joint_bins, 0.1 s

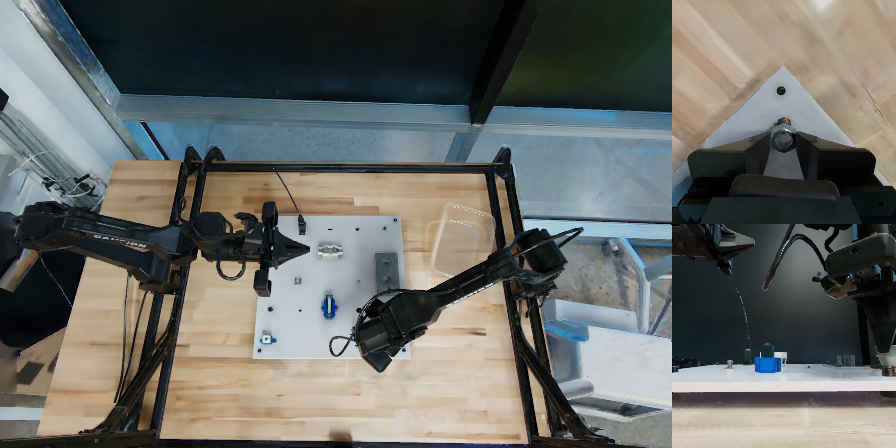R joints 21 113 82 -58 1 64, 343 131 67, 1 0 -100, 68 73 1, 23. Camera 476 293 1050, 0 -42 -91, -100 0 0

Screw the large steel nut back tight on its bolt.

128 129 127 130 128 128 0
